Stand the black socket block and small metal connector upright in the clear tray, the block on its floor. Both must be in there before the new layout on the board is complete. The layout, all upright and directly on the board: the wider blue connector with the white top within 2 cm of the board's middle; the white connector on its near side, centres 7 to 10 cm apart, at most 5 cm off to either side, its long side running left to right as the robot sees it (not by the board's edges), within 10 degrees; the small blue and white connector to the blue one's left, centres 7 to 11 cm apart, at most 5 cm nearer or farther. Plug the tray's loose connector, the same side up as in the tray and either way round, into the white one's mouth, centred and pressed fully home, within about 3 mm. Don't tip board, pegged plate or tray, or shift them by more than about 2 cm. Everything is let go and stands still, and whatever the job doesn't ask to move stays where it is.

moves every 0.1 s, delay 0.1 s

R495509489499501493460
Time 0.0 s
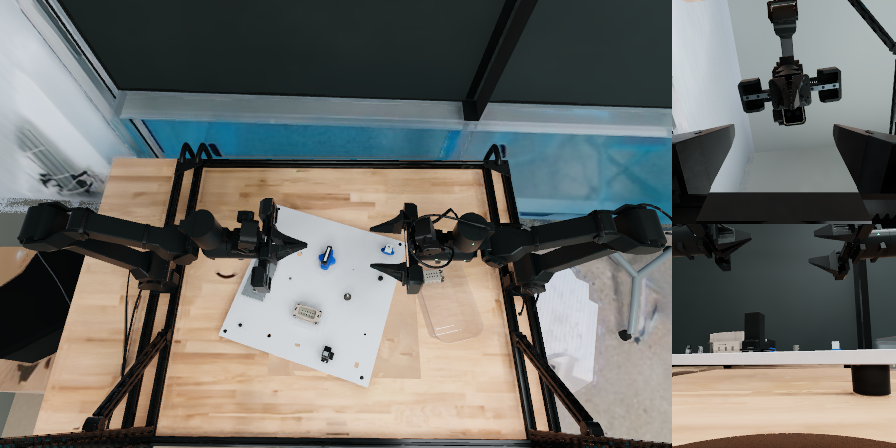C565 R519691324400506503497490401080

R490519477497501486460
R484531462495502476469
R481538454494504469488
R480541449495505466500
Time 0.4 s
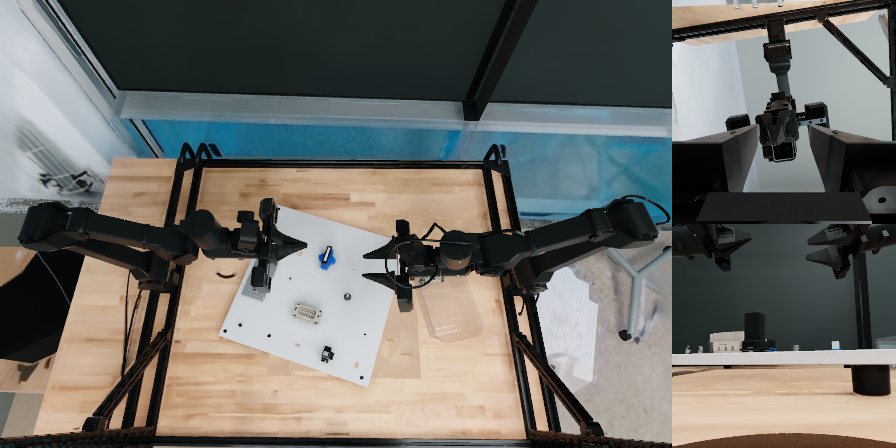C565 R515699313404529504492487401038

R480542450495506466500
R480542450496507466500
R481541450496507466500
R482541451497507467500
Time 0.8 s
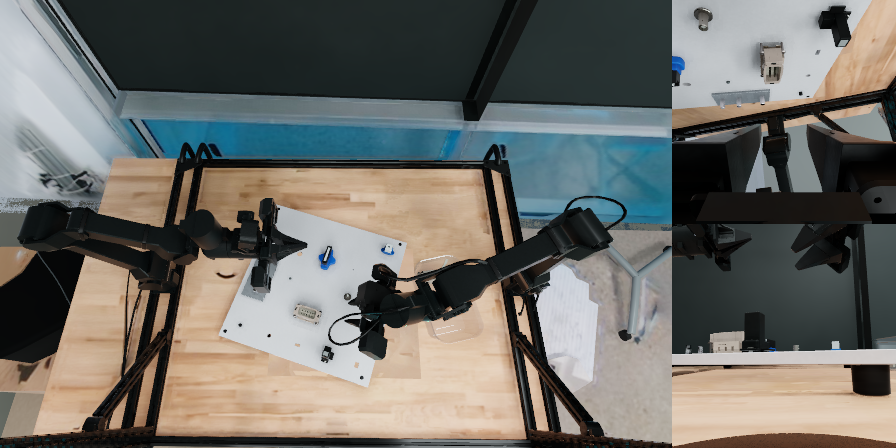C565 R507716293429570509476489403036

R482542453498508468500
R485537467499506474500
R488532479500505481500
R493517491500502490500
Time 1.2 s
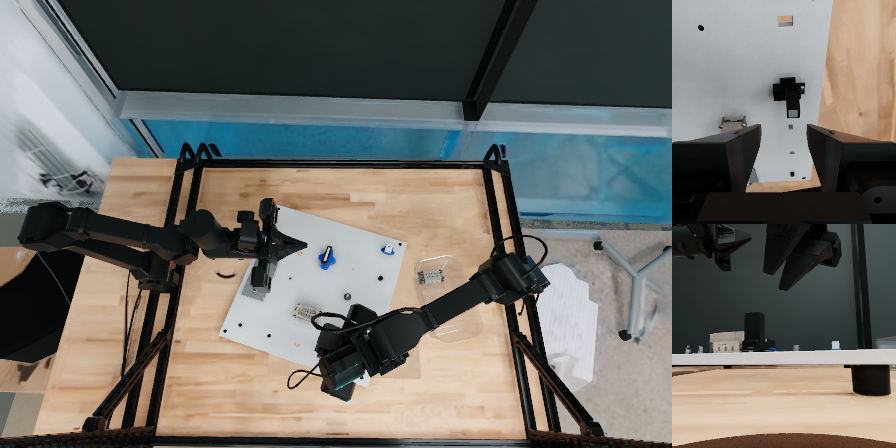C565 R500732277463592513464498407036

R498505498500501497500
R500501500
hold
hold
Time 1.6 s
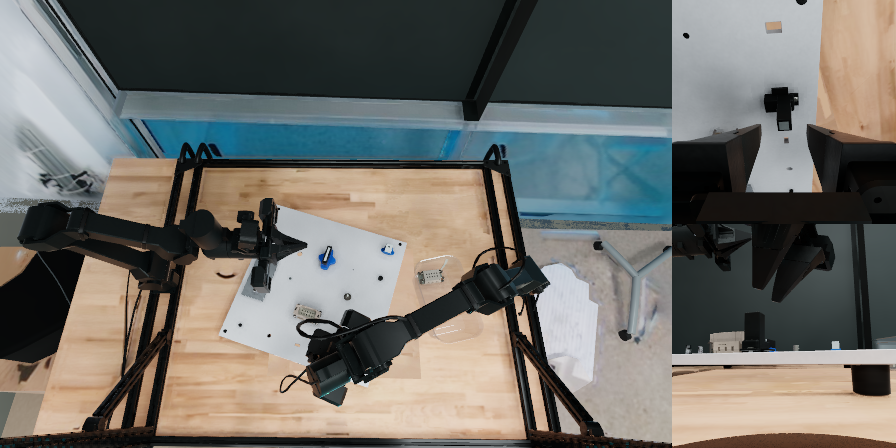C565 R499735276468594513462500407036

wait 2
R496508501
R492517502
R491521503
R493520503
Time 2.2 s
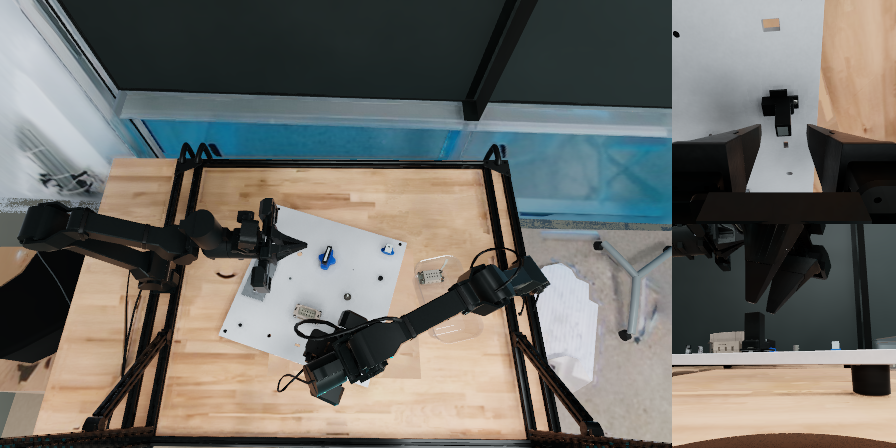C565 R497739276468594514462500408036

R495515503
R496511502
R498506501
R500503500
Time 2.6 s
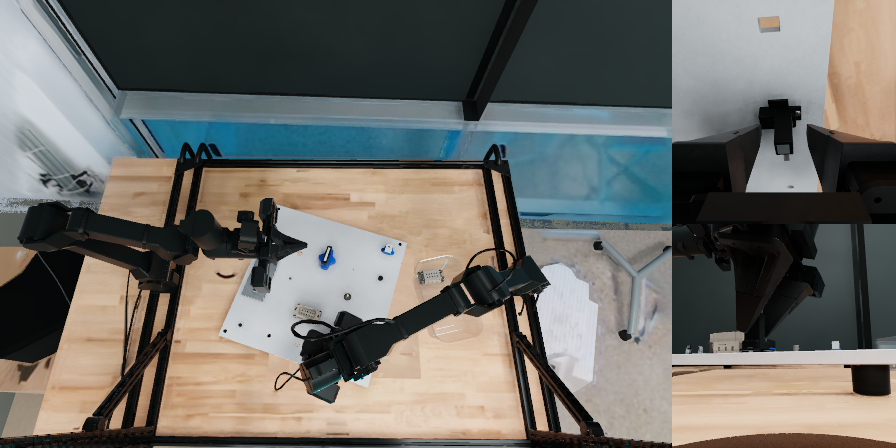C565 R495744277468594514462500408036

hold
hold
hold
R500500501500500500464
R500500500500500500464
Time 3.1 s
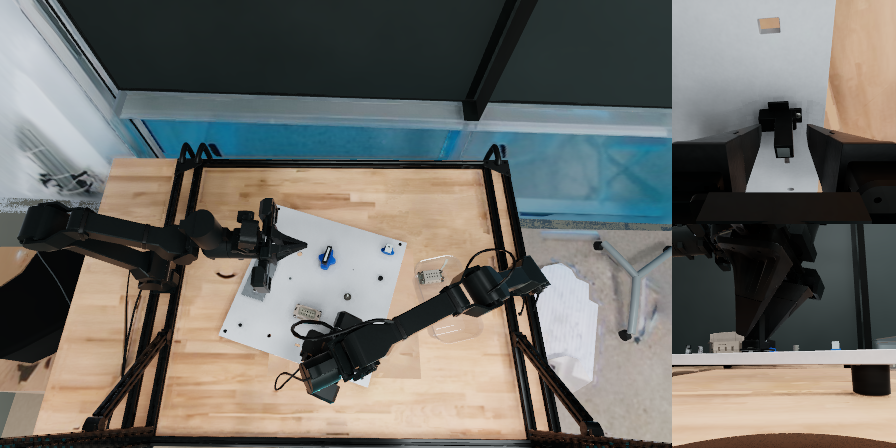C565 R495745277468594514462500408029

R500500500500500500477
R499499500500500500487
R500500500500500500487
R500500500500500500487
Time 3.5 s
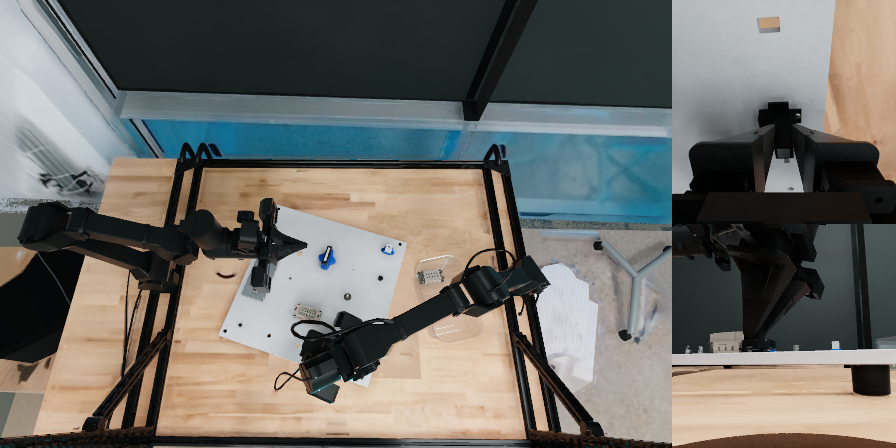C565 R495745277468594514462500408013

R502489501
R502475501
R512474502
R520479503
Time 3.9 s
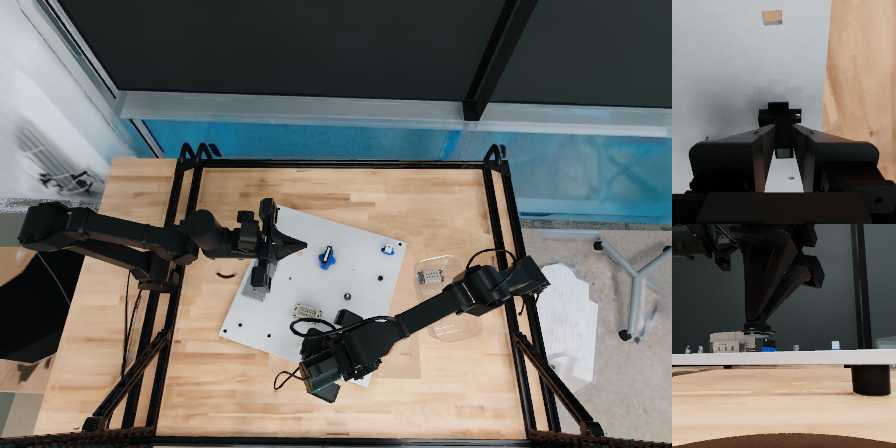C565 R496739278468594514462501408013

R515490502
R504496501
hold
hold
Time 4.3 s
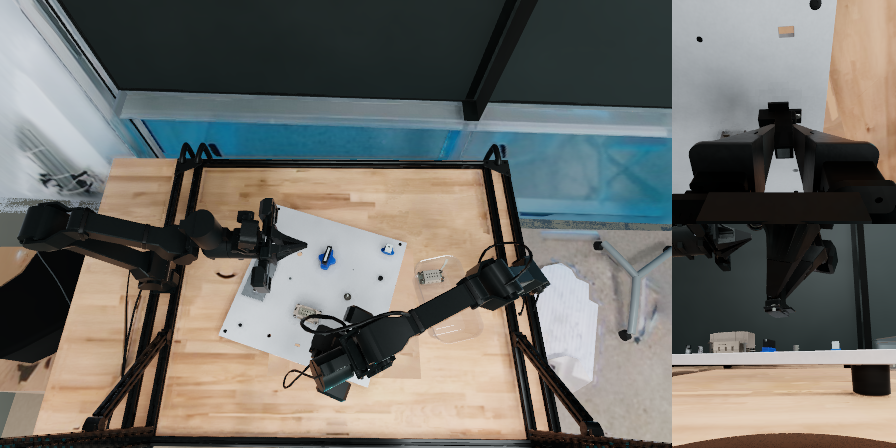C565 R500735278468594513462500407013

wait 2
R513497504500498500490
R525494506500495500490
R541496511500491499490
R552498513500487499490
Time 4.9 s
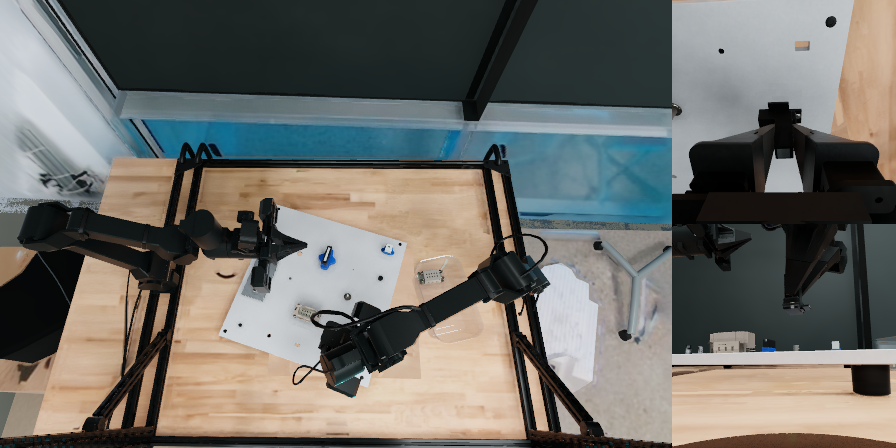C565 R507733280468594512466500406013

R559501516501486499490
R559501516501486500490
R559502516500486500490
R559502516500486500490
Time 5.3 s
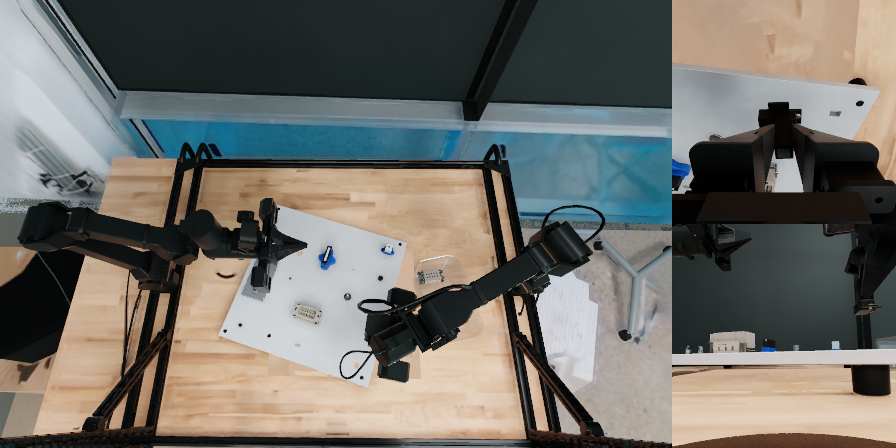C565 R530733286467594506484501401013

R559502516500486500490
R559502515500486501490
R559508515500486501490
R558513515501486501490
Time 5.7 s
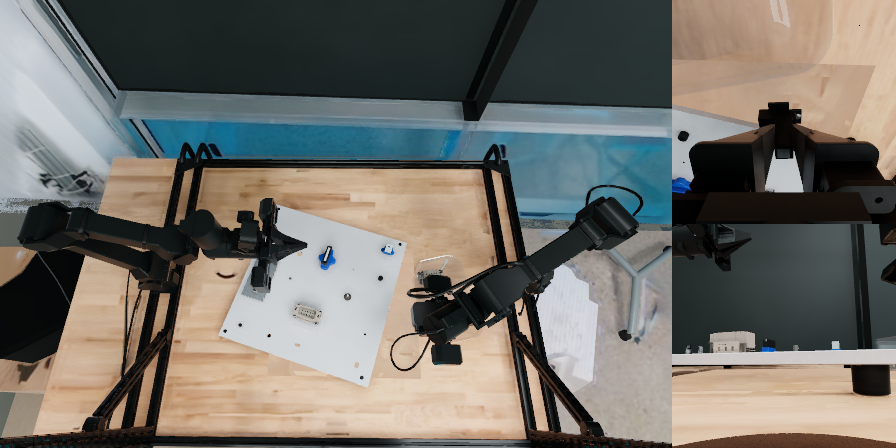C565 R554733292466594499504500400013

R545524512501488500490
R532532508500490501490
R515535504500494501490
R504534501
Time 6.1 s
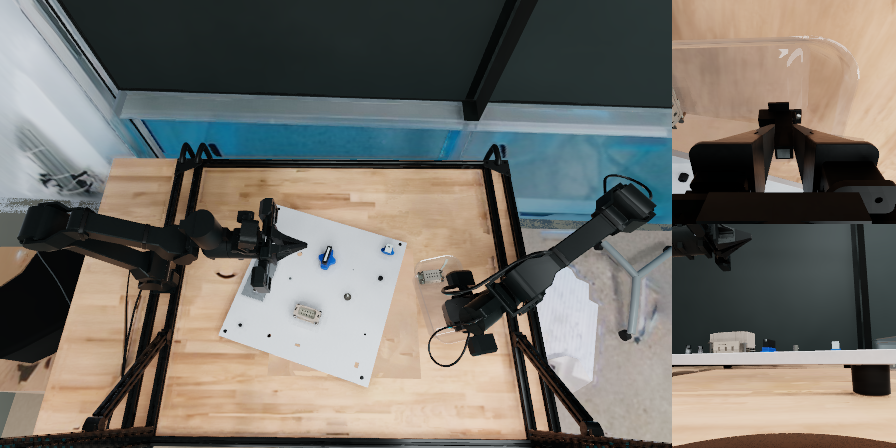C565 R571743296466594494519501402013

R499524500
R500516500
R500507500
R500502500
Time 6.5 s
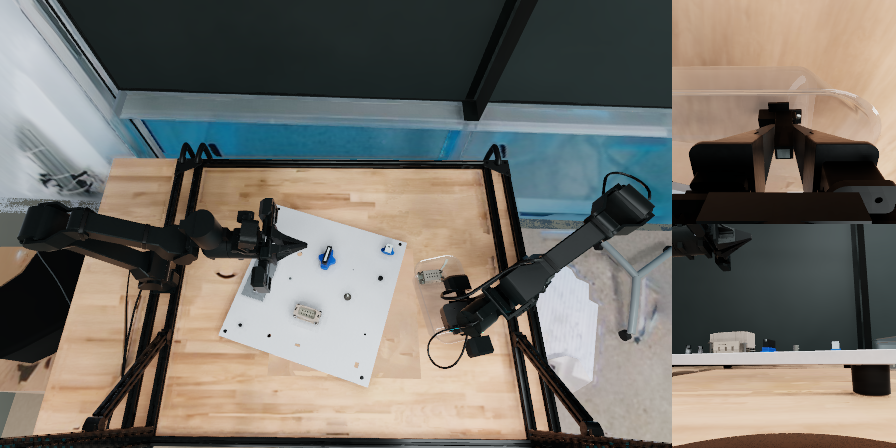C565 R571751296466594494520501402013

hold
hold
R500500500500500500524
R500500500500500500524
R500500500500500500519
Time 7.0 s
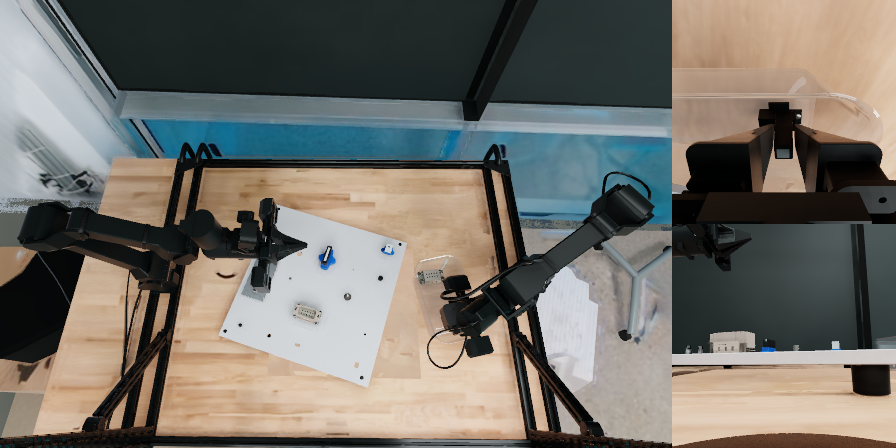C565 R571751296466594494520501402024

hold
hold
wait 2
R501486500
R501472500
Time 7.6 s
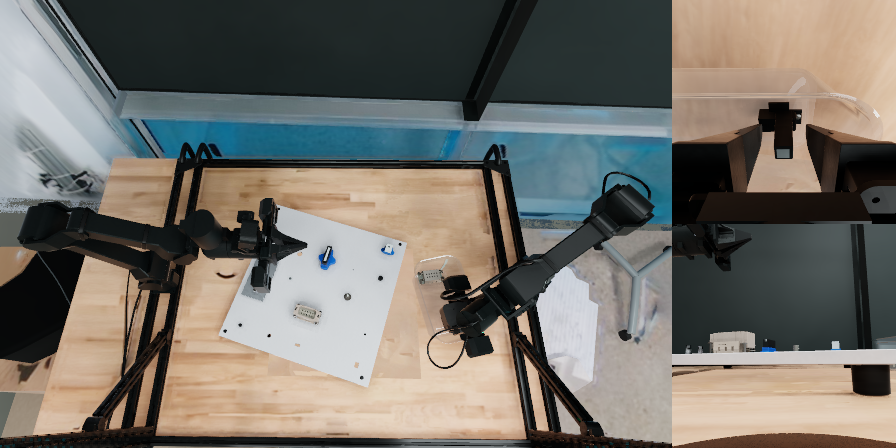C565 R571750296465594493520501402035

R489466503500500499500
R480470508
R458477513501500499500
R445485516
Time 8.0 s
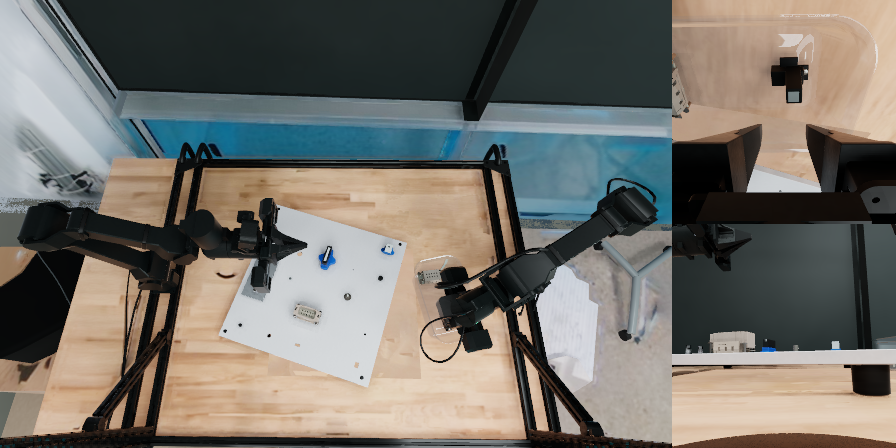C565 R565739298467594494520501402035

R437492518501499499500
R437496518501499498500
R437498518
R436498519501500498500
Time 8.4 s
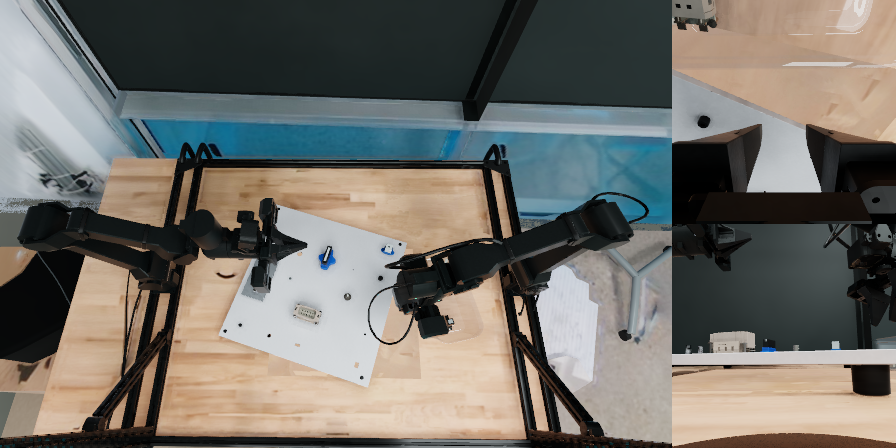C565 R541736305470595495520501402035

R438501517
R439503517501499498500
R453509512
R466513508
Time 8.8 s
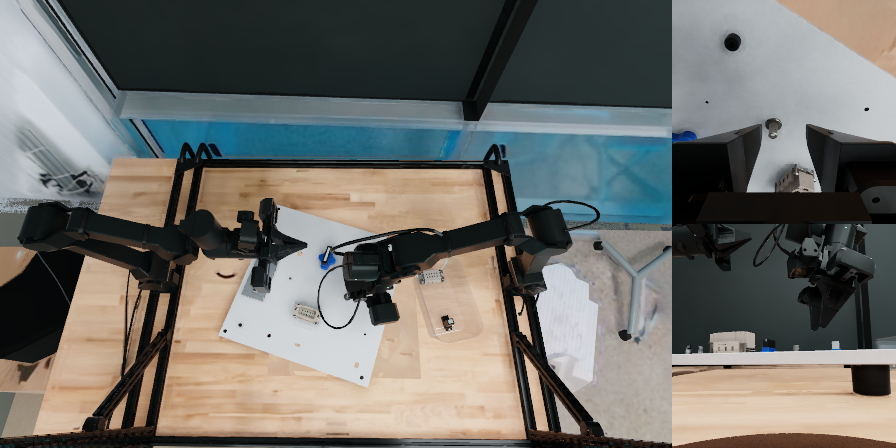C565 R517738312473596495521501402035

R484510503
R494503501
hold
hold
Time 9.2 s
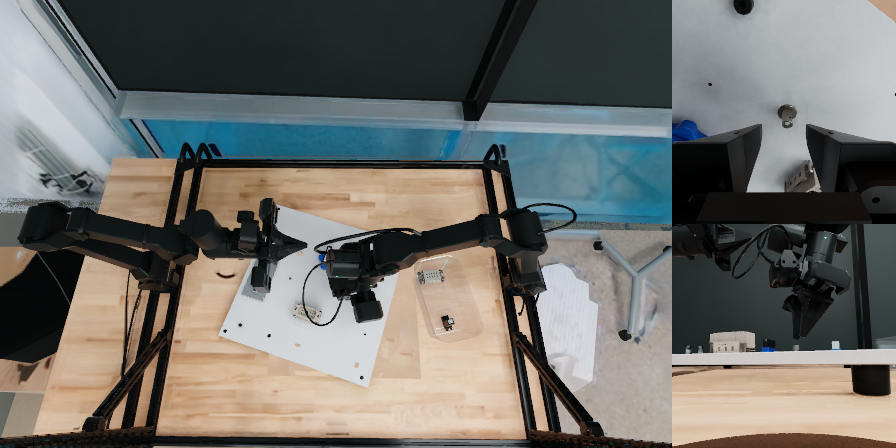C565 R511741314474596495521501402035

hold
R498509499500500499500
R496519498
R495518498
R496513499
R498506499
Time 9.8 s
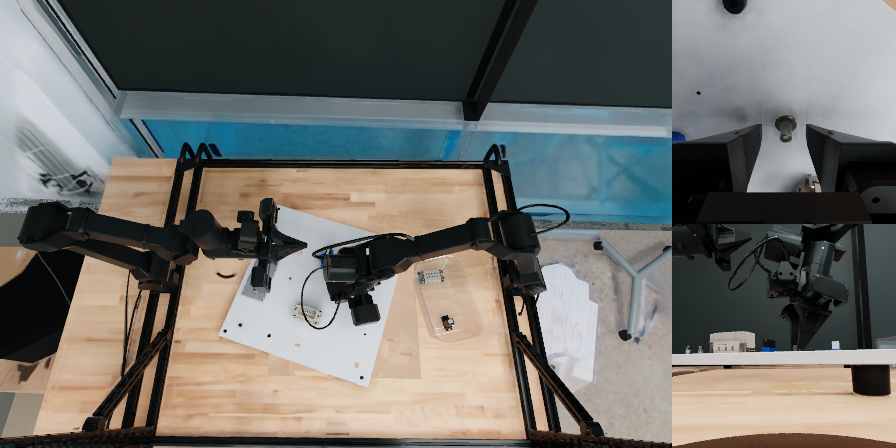C565 R509747313475597495521501402035

R499502500
hold
hold
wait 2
R500500500500500500465
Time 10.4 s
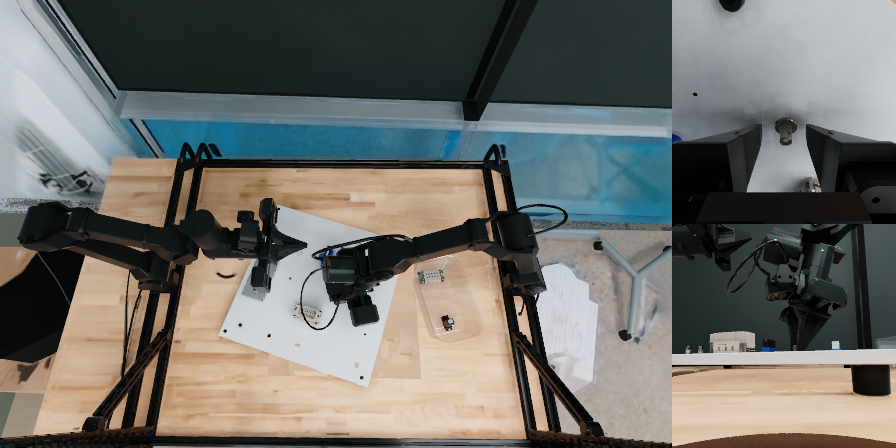C565 R509748313474597495521501402035

R500500500500500500465
R500500500500500500478
R500500500500500500484
R500500500500500500484
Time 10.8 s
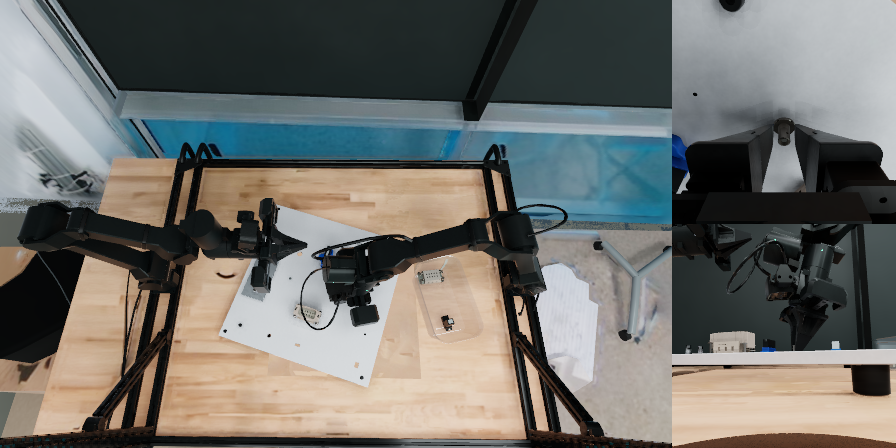C565 R509748313474597495521501402016

R500500500500500500484
R501490500
R502478500
R508474500
R514476500
R510487500
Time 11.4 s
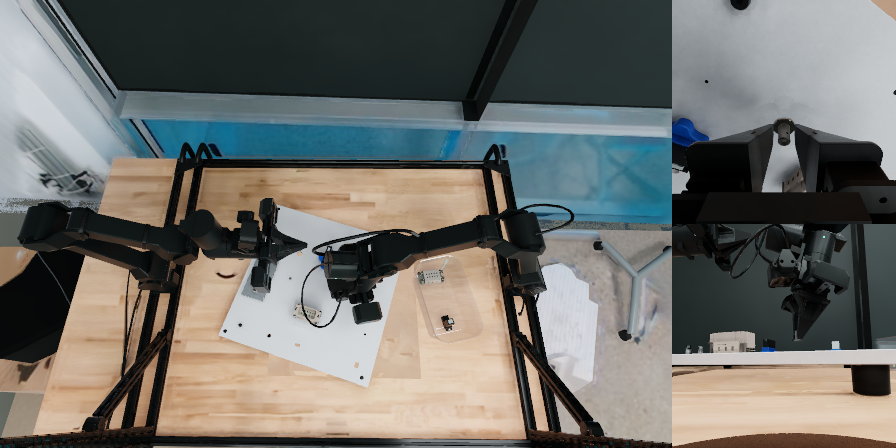C565 R511740313474597495521501402016

R503496500
hold
hold
hold
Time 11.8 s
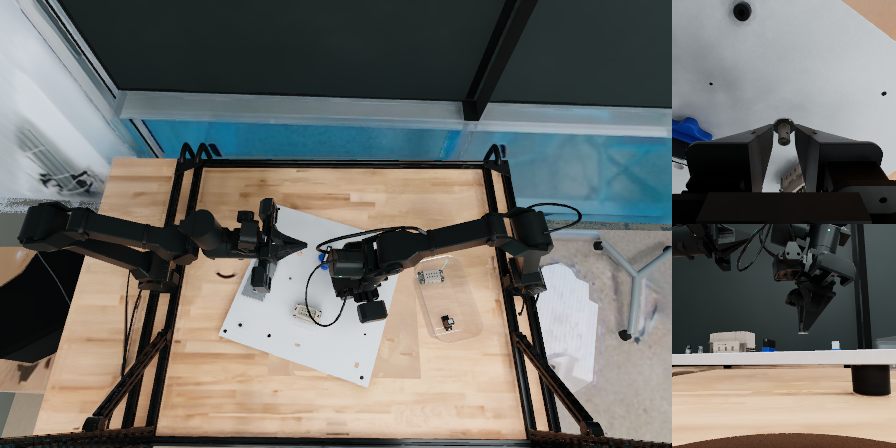C565 R513738313475597495521501402016

hold
R515496500
R529493499
R548495499
R560498499
R567500499
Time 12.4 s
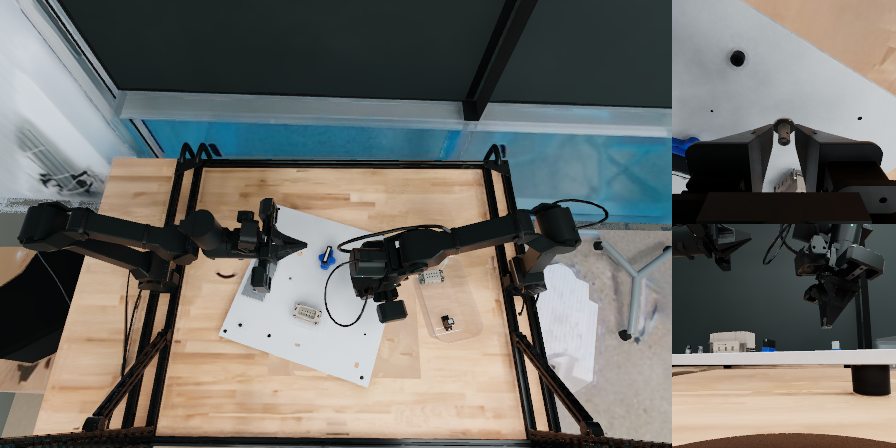C565 R526735312474597495522501402016

R566501498500500499490
R566506498
R566509499
R555521499
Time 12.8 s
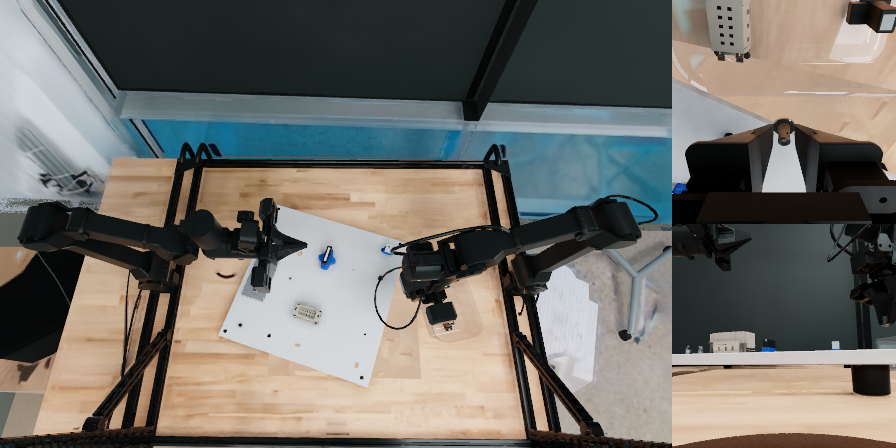C565 R553736311475597495522501402016

R544530499
R524537500
R508538500
R499528500
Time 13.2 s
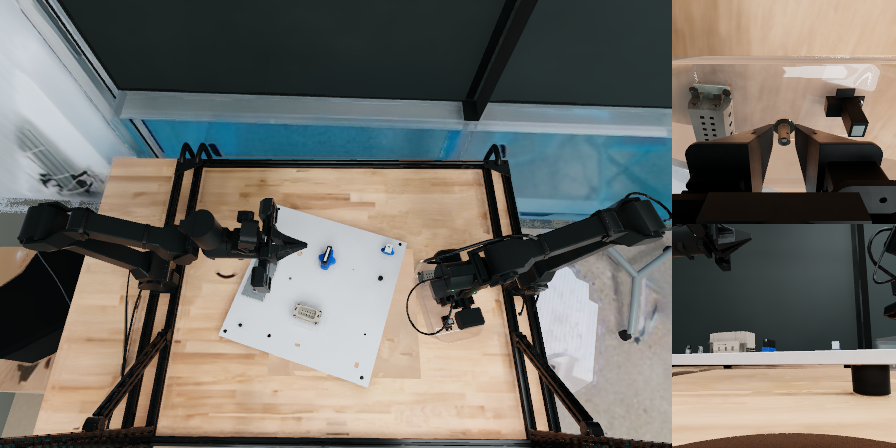C565 R568748311475597495521501402016

R499518500
R500508500
R500503500
hold
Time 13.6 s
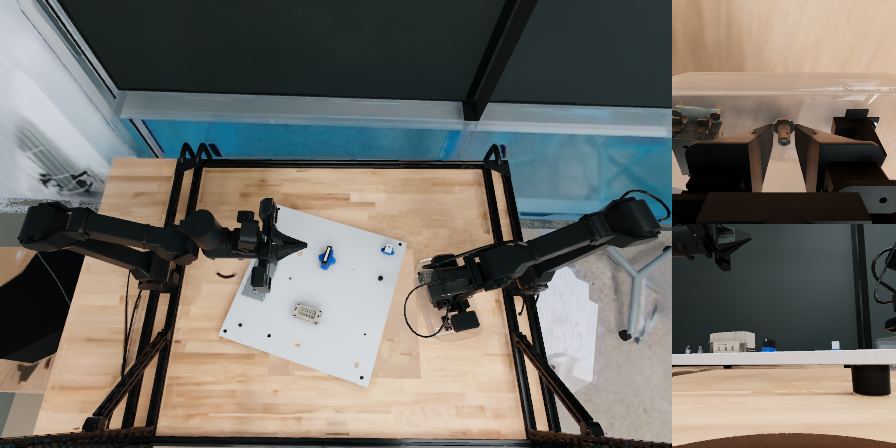C565 R568754311474596495521501402016

hold
R500500500500500499538
R500500500500500499538
R500500500500500500531
R501500500500500500511
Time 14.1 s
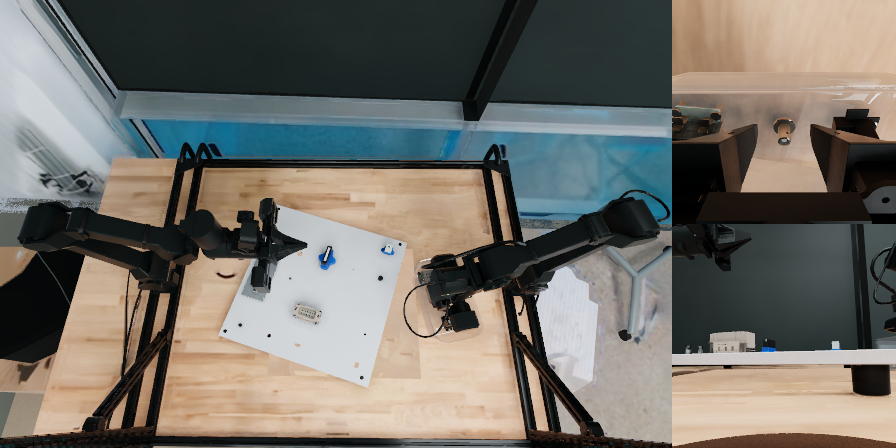C565 R568754311475597495521501402047

hold
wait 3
R500484500
R500468500499501500500
R487455498500506501500
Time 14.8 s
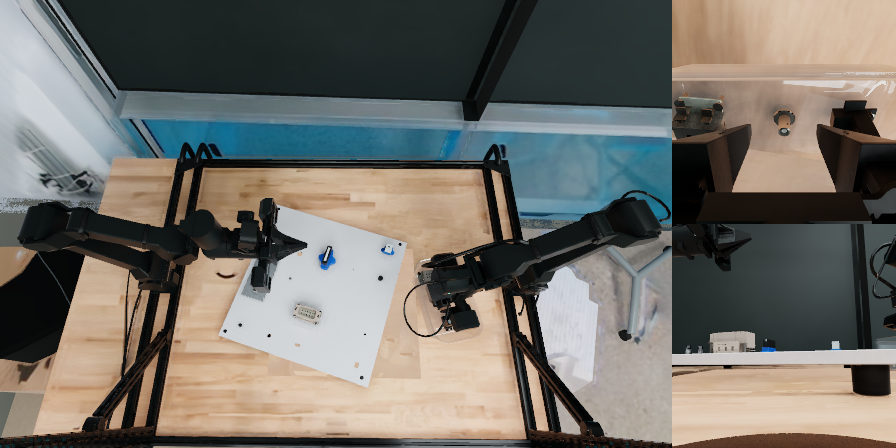C565 R568750311474597495521501402053

R476451496500509501500
R453461492500511502500
R441476492500512501500
R433489490500511502500
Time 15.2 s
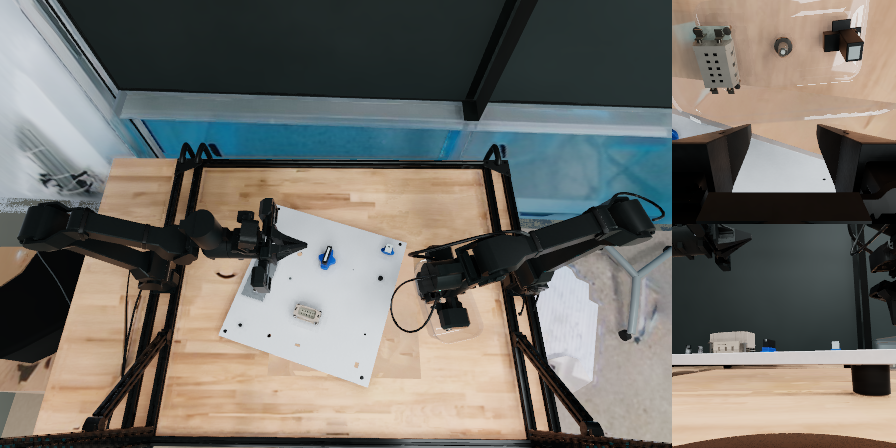C565 R554734309473596499509501400053

R432494489500511502500
R432497489499511502500
R432497490499512503500
R432498490500512503500
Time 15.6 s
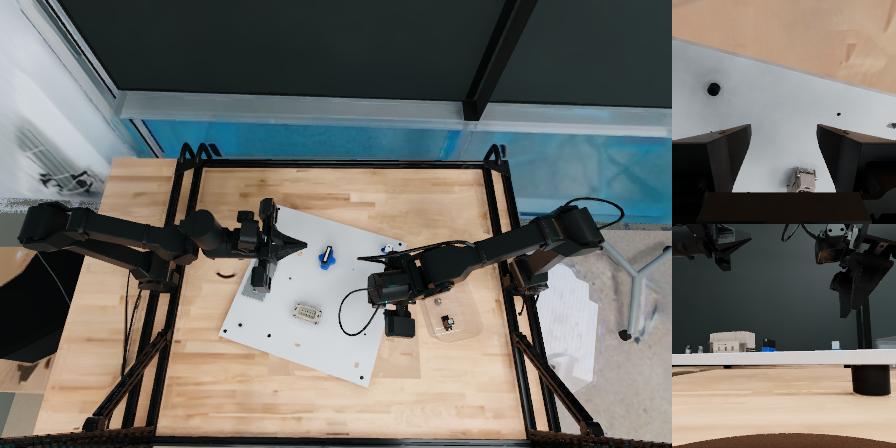C565 R527732305471596503493501400053

R432498489500512502500
R433500490499511502500
R434502490499511503500
R448508493500508503500
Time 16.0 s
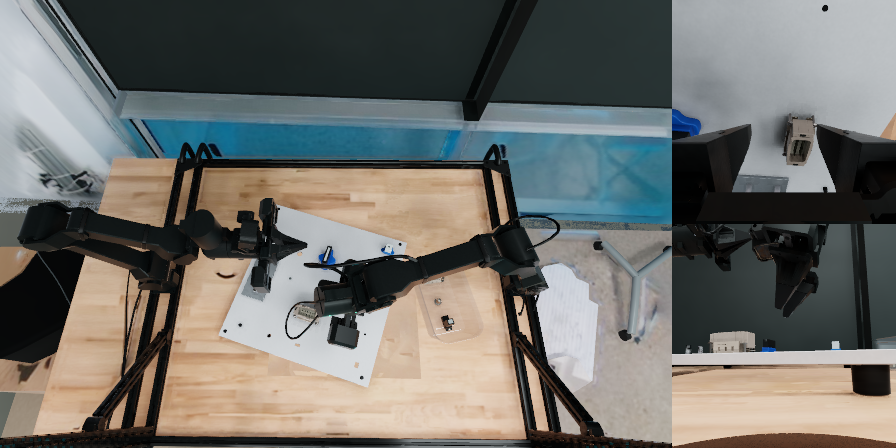C565 R499733301468595508477501403053

R462512497500506502500
R482509499500503500500
R494503500
hold
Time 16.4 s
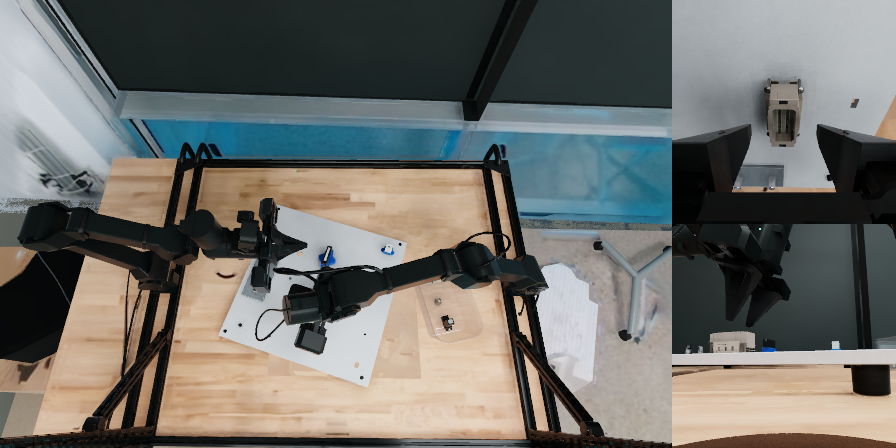C565 R487737300468594511470501404053

hold
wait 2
R495514502
R490526502
R491525503
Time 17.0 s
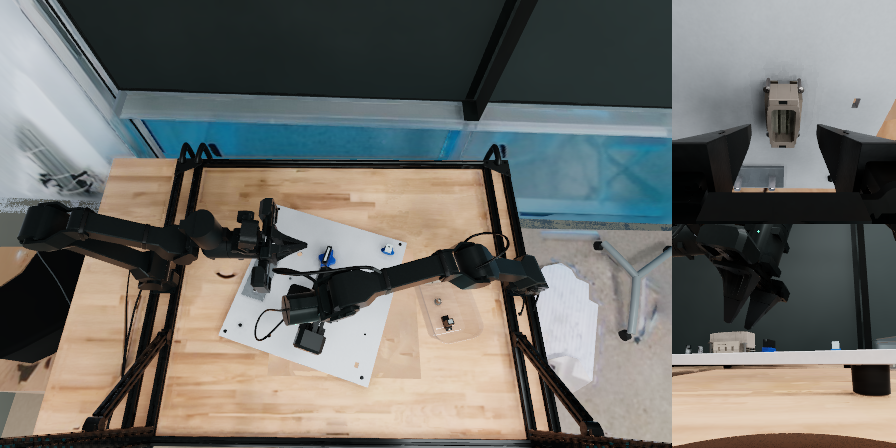C565 R485740300467594511470501405053

R494518502
R497508501
R500503500
hold
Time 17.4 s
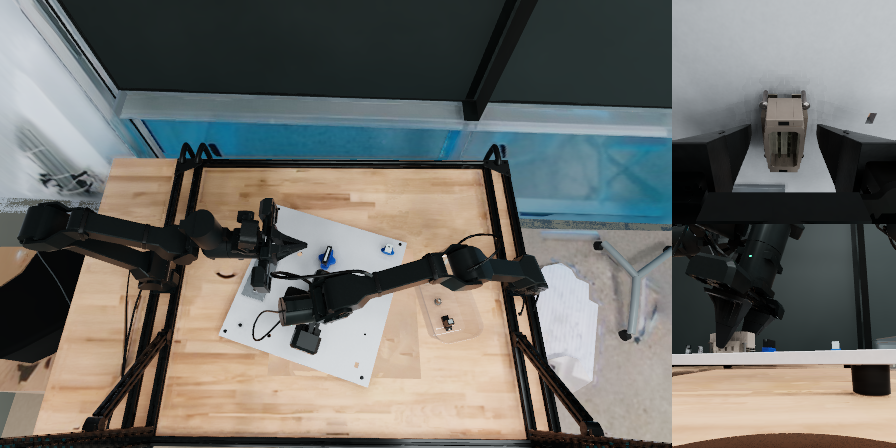C565 R483746301468594511470501405053

hold
hold
R500500500500500500460
R500500500500500500460
R500500500500500500460
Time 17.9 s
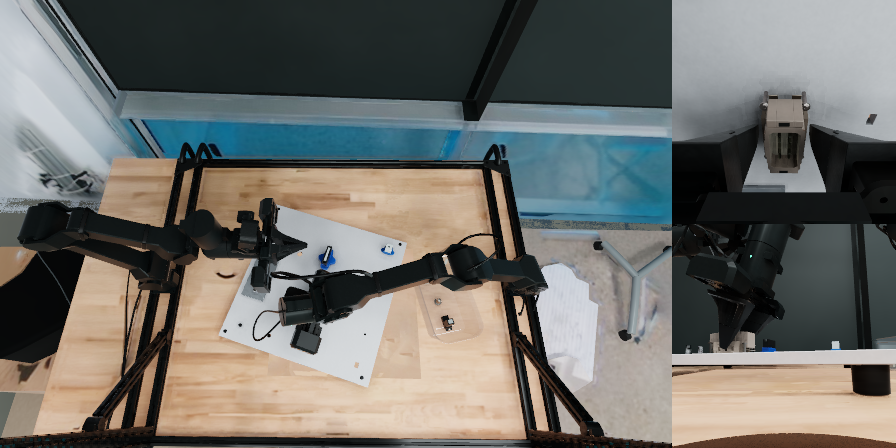C565 R484746301468594511470501405037

R500500500500500500468
R500500500500500500468
R500500500500500500468
R501488500
R503476501
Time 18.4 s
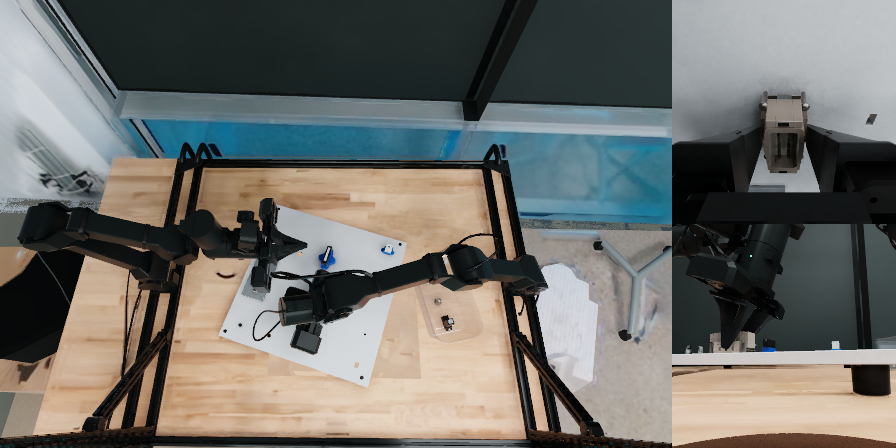C565 R484746301468594511470501405033

R511473504
R519478507
R513489505
R504496502
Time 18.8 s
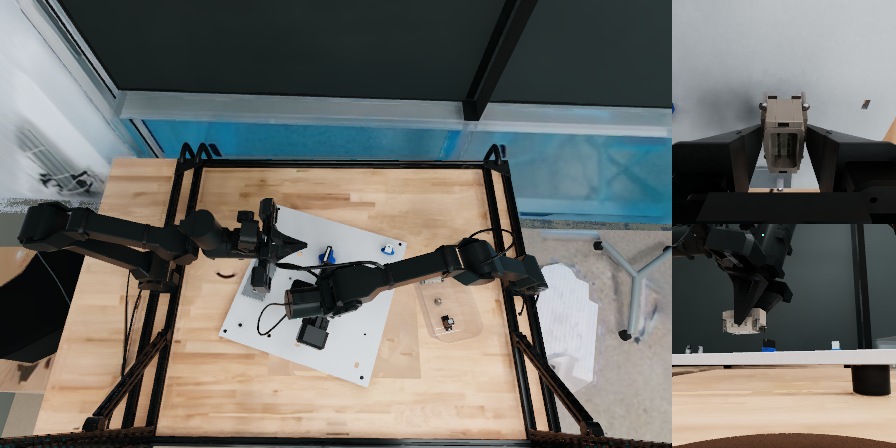C565 R488737303468594511470501405033

hold
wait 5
R504501502499507499490
R509502506498514498490
R515502509496523497490
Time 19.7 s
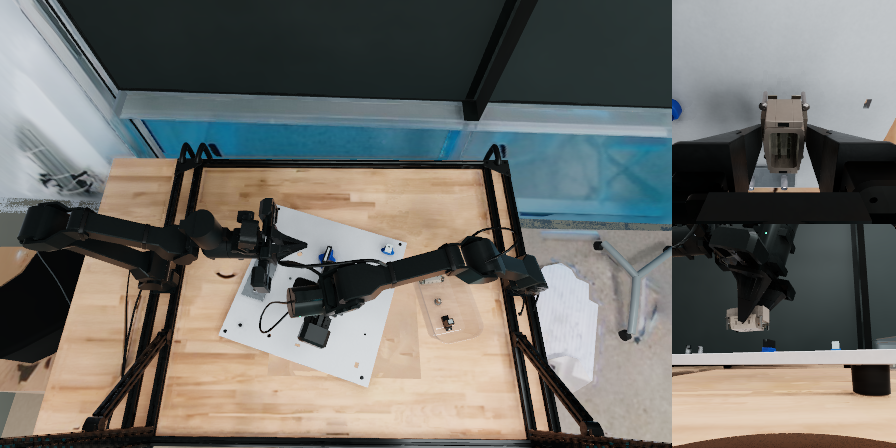C565 R489736304469594512465500406033

R518503512496529496490
R520504512497532496490
R520504512498533497490
R519505512499533498490
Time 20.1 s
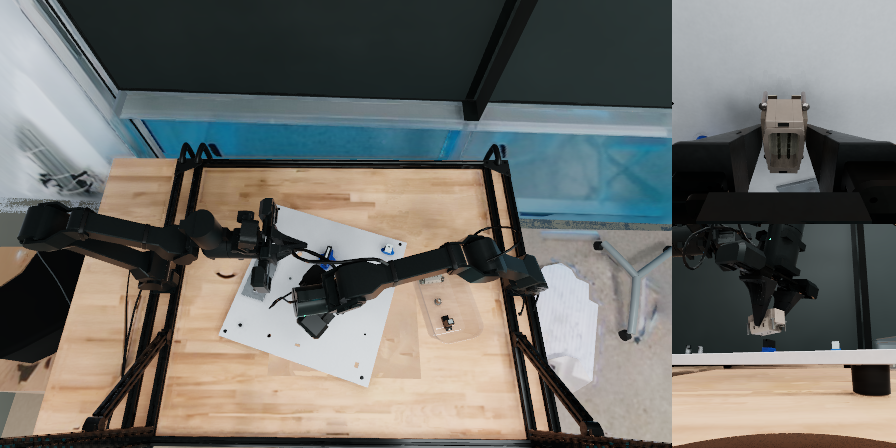C565 R497737308479596520431500428033

R519504512499533499490
R520505513500532500490
R520506513501532500490
R518508512503531500490
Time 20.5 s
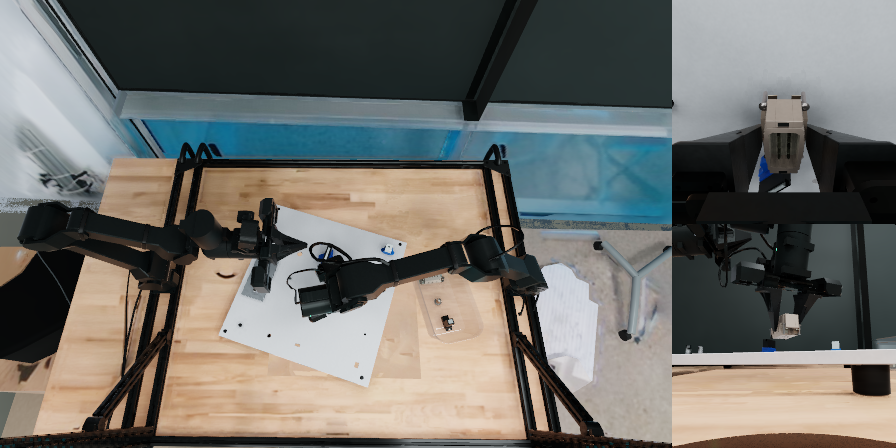C565 R504739313490596528406501465033

R517508510503530501490
R513513509503520500490
R510517507502511500490
R504516503501503500490
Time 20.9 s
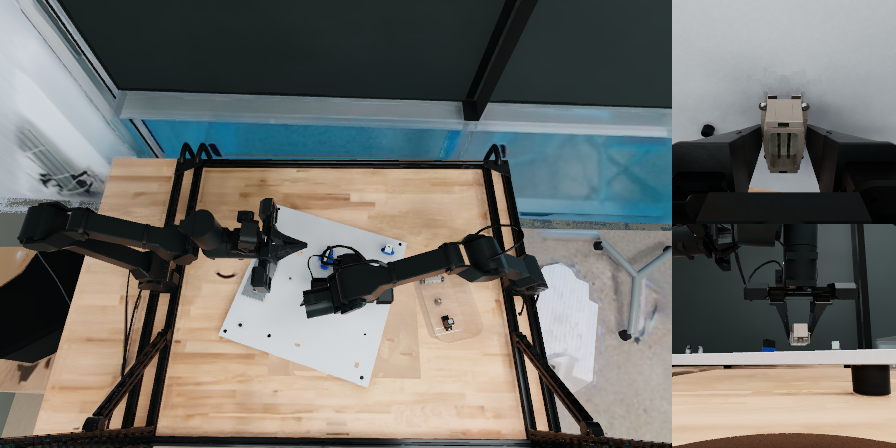C565 R511742317500594534400500499033

R502514501
R500507500
R500503500
hold
